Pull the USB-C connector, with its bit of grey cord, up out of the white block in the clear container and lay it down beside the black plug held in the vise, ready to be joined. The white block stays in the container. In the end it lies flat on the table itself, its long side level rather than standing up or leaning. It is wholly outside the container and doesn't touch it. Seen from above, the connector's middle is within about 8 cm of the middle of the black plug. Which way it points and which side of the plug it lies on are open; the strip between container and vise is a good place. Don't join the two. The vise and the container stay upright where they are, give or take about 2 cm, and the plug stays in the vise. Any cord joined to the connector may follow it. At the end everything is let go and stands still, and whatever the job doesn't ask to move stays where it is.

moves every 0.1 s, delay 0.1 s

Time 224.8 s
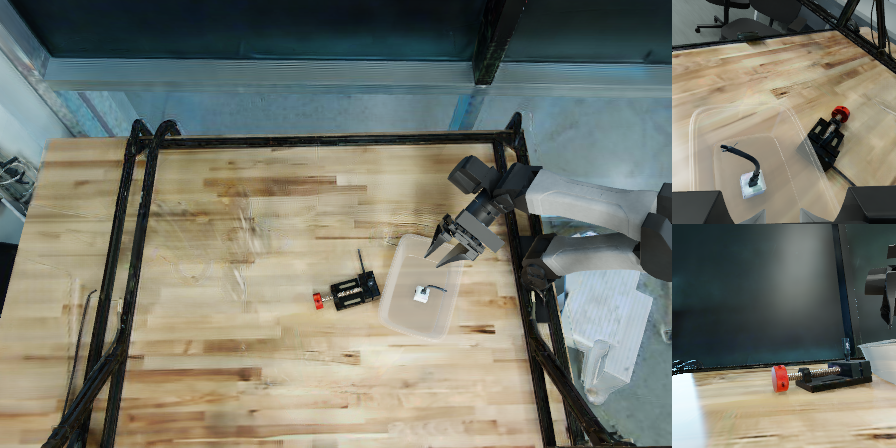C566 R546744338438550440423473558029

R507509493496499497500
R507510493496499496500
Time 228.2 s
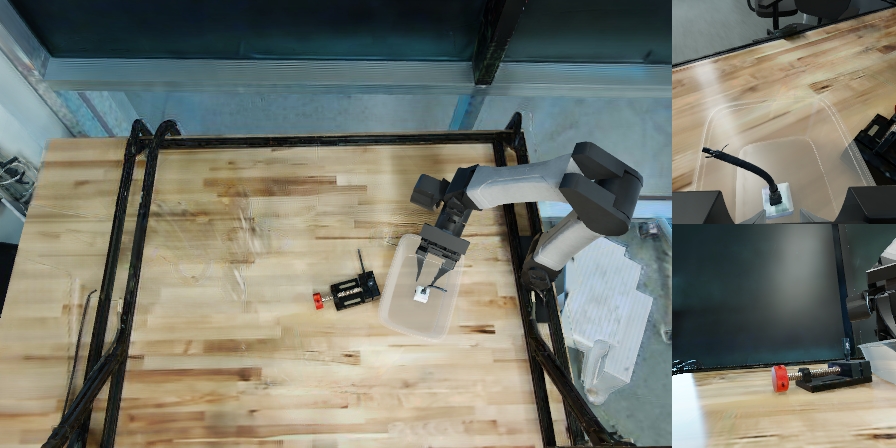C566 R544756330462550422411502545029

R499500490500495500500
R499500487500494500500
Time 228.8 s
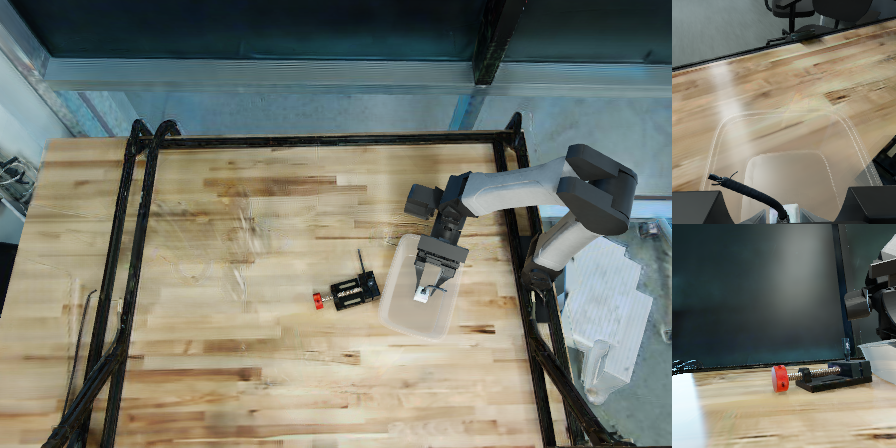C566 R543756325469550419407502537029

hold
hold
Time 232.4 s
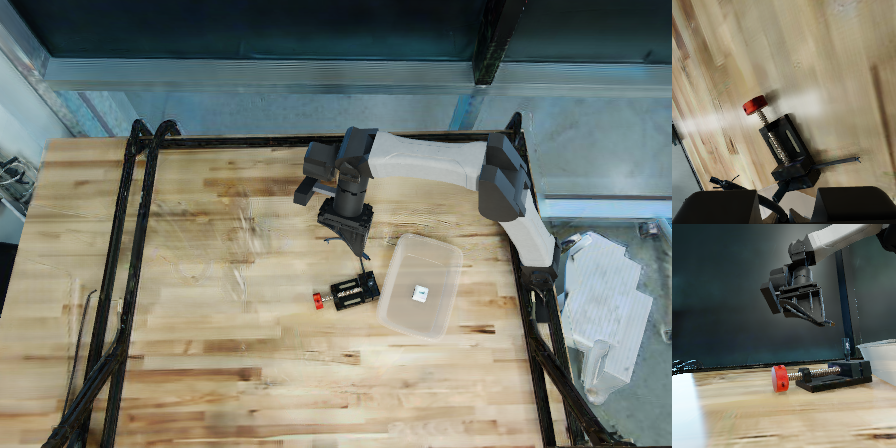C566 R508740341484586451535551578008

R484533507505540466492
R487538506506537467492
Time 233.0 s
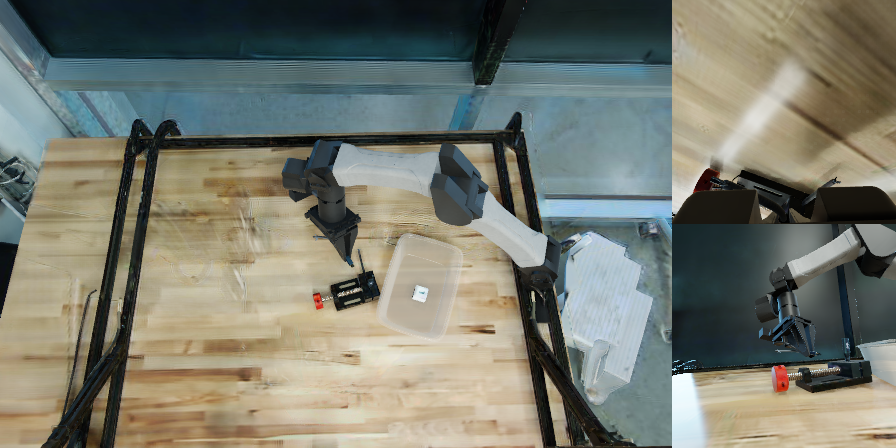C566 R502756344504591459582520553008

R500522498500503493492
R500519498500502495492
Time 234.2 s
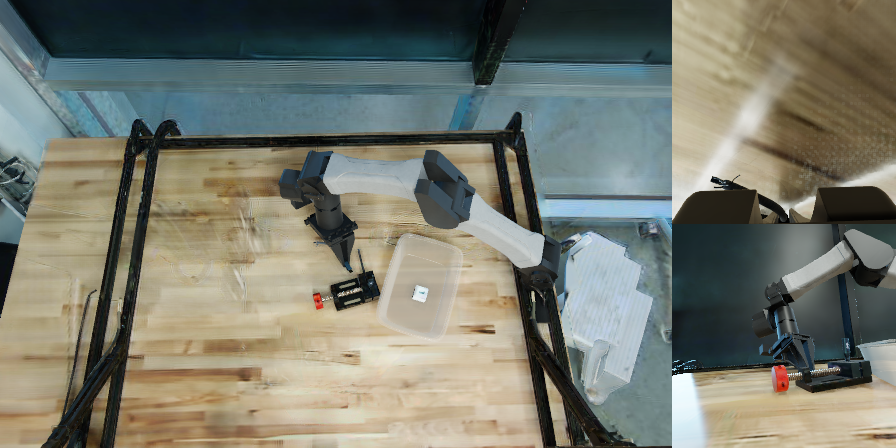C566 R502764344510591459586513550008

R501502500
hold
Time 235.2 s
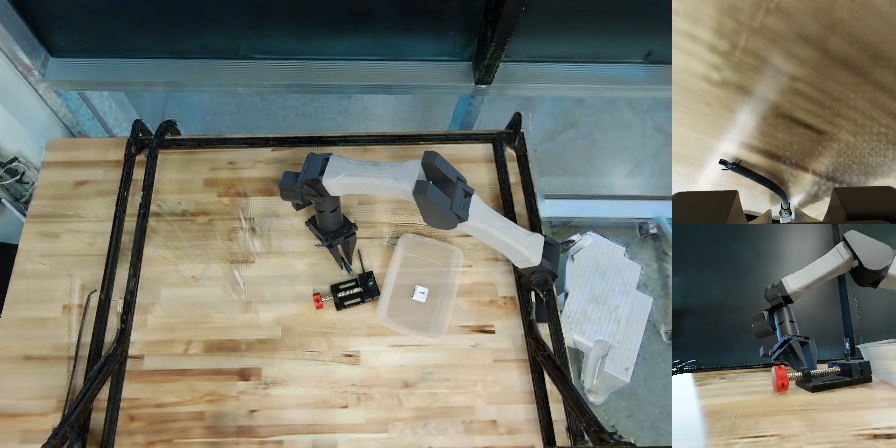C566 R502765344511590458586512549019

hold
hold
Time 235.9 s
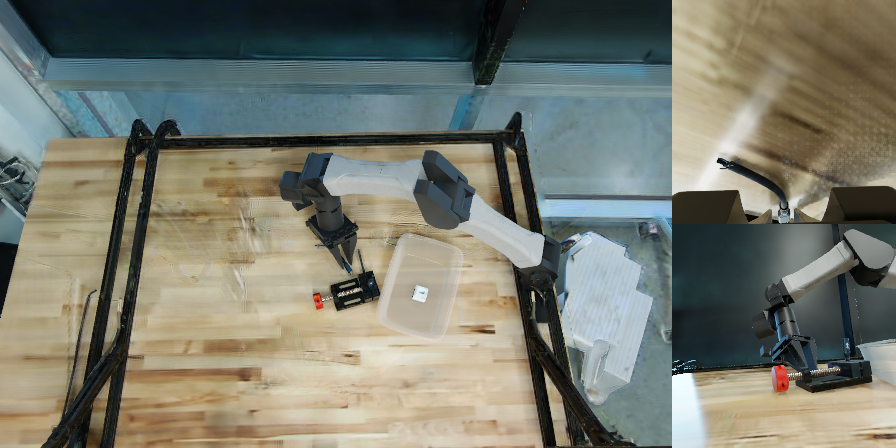C566 R503764344511591459586512550019

R495457502515499517500
R496460502516500517500
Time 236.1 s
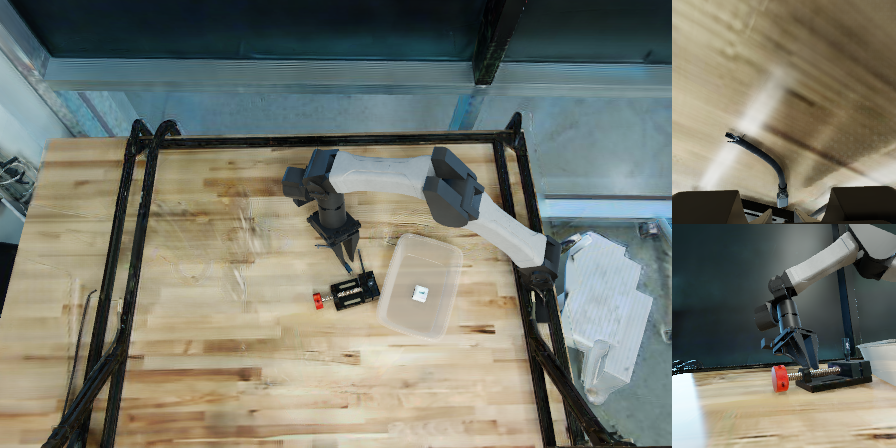C566 R502759344505593464585515551019

R499466502516501515500
R501475503512501510500
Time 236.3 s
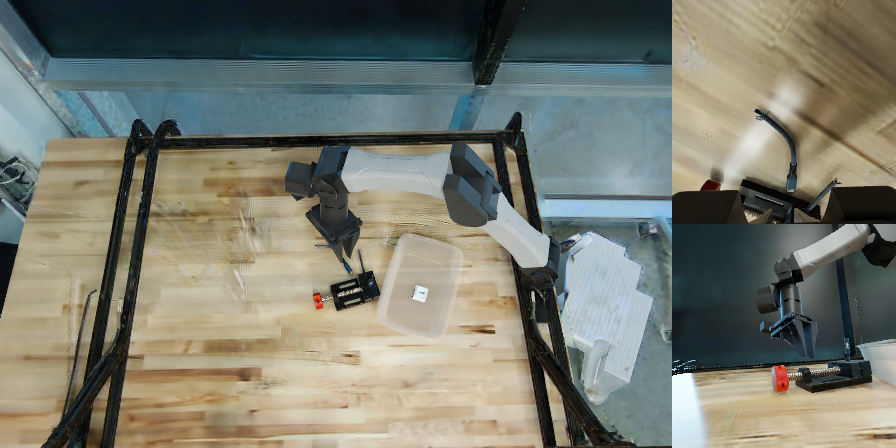C566 R501754344495596473582519554019

R503481504509502507500
R502488503505502504500
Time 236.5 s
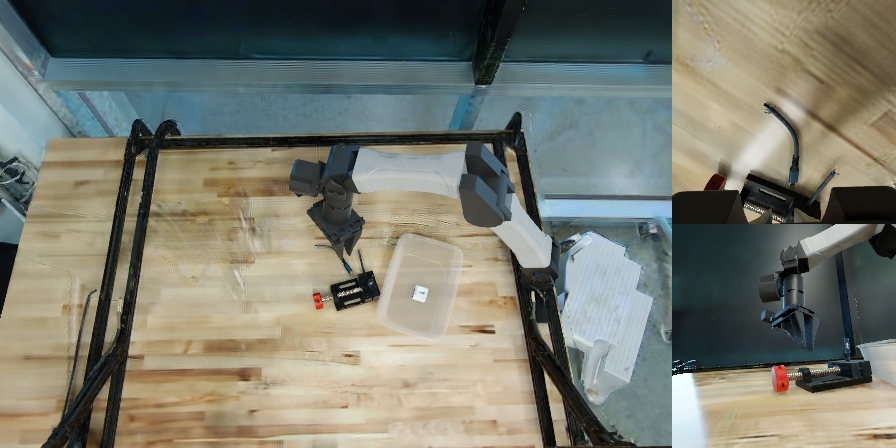C566 R501751345490597479581520555019

R502490501503501502500
R501490500
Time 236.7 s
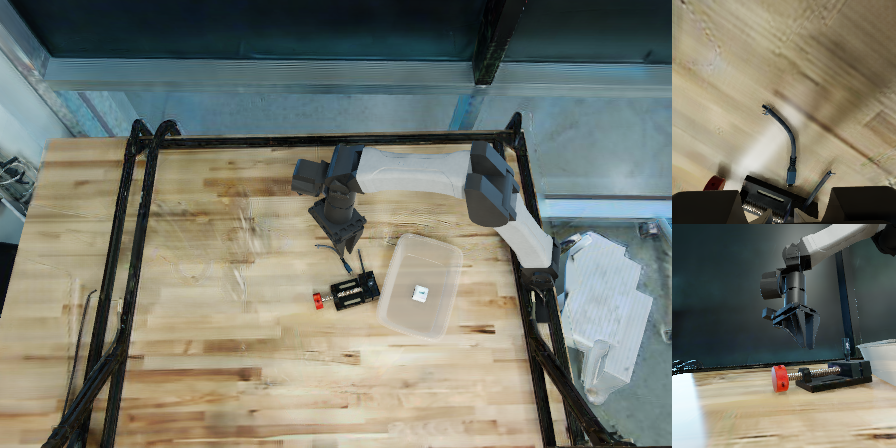C566 R501750345489598482581519555019

R500490499
R500490498
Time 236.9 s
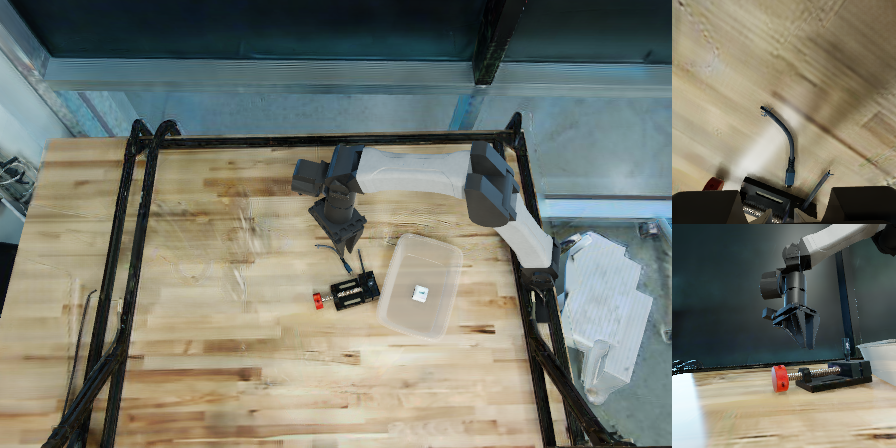C566 R501751346489598482581519555019

R500490498
R500490498
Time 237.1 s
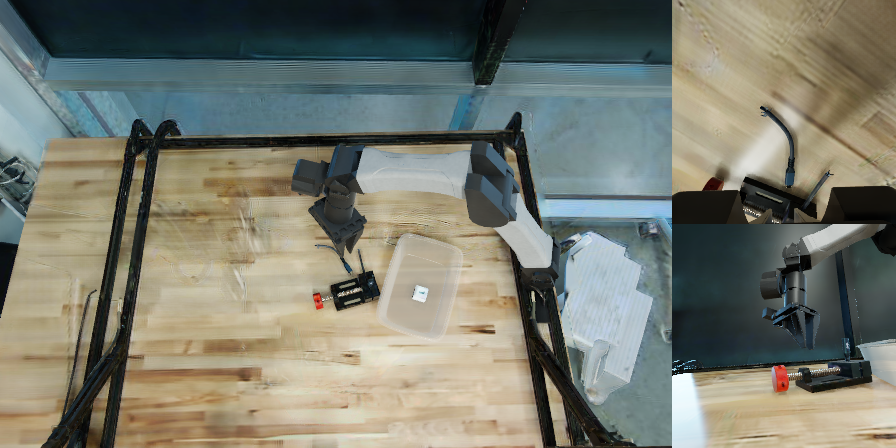C566 R501750346489598483581519555019

R500492499
R501496499
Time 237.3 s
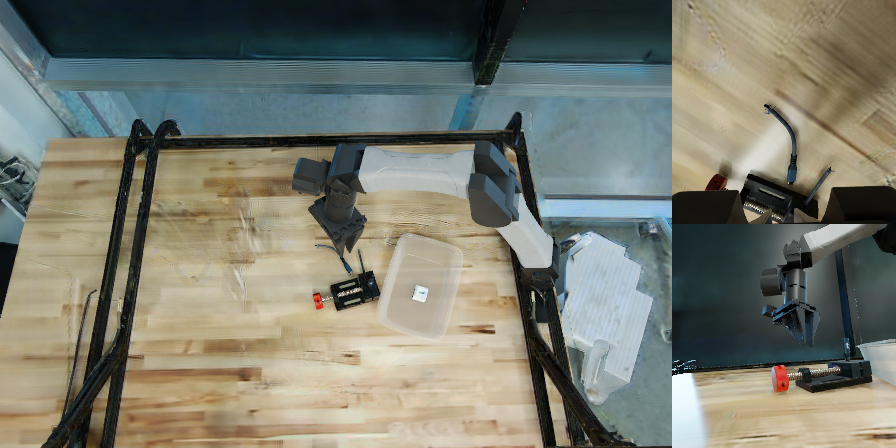C566 R501748346488598483581520555019

hold
R501501499
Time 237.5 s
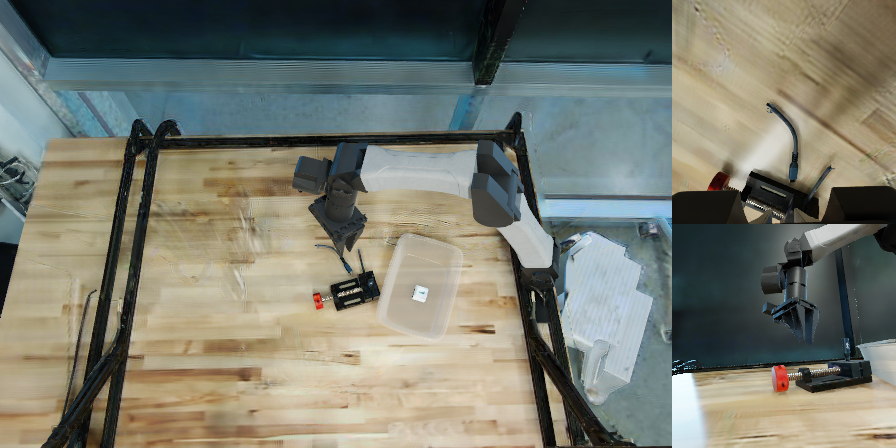C566 R501748346487598483581520555019

hold
hold
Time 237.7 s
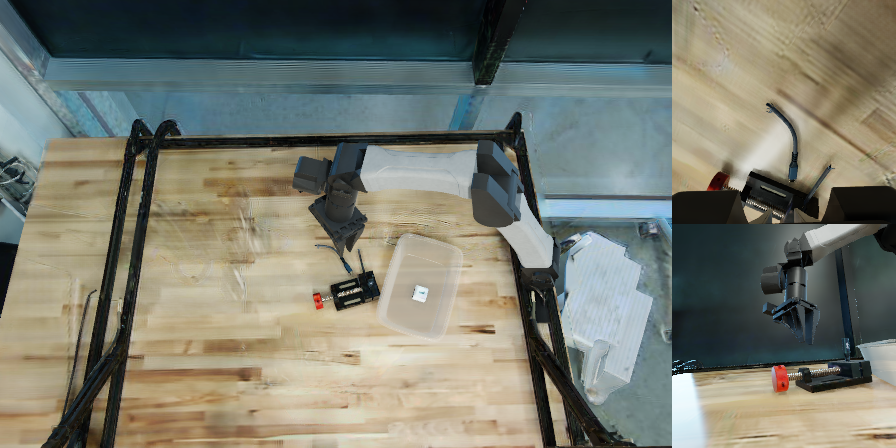C566 R501748345487598483581520555019

hold
hold
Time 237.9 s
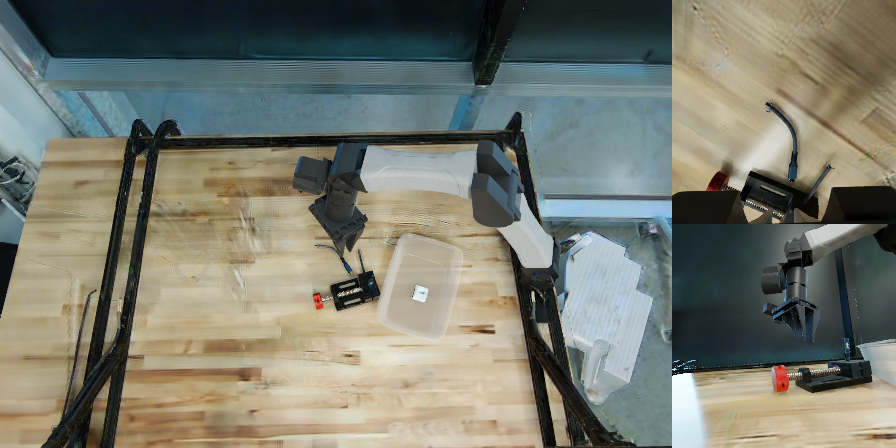C566 R501748345487598483581520555019

hold
hold
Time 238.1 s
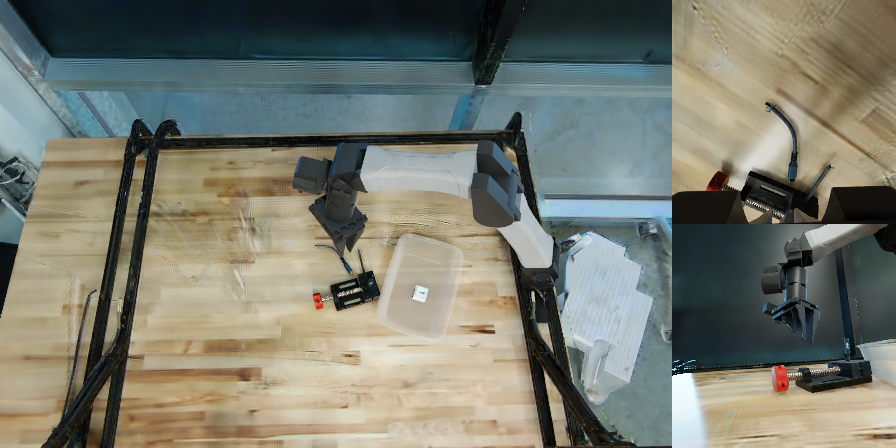C566 R501748345487598483581520555019

hold
hold
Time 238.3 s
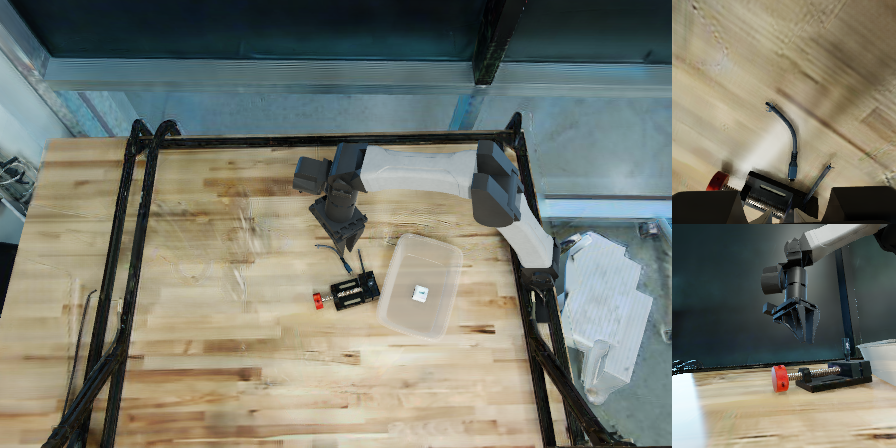C566 R501748345487598483581520555019

hold
hold
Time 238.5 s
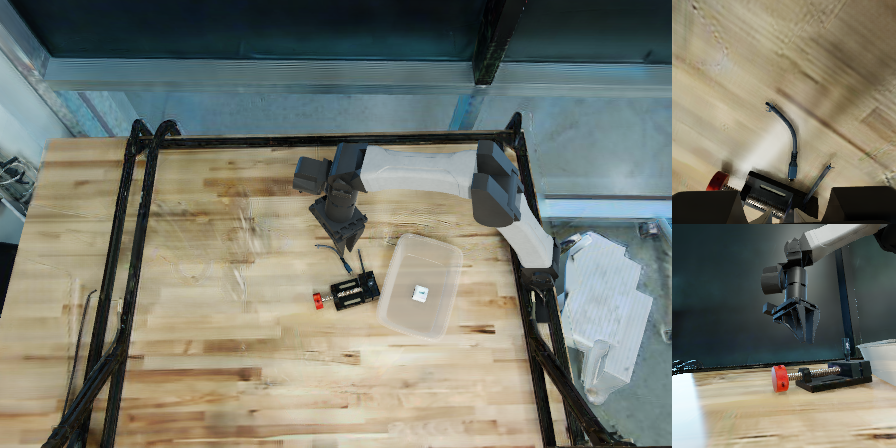C566 R501748345487598483581520555019

hold
hold
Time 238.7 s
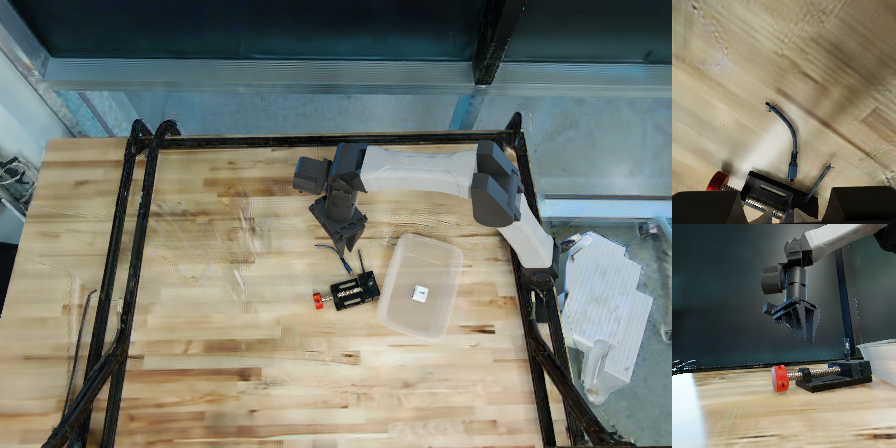C566 R501748345487598483581520555019

done
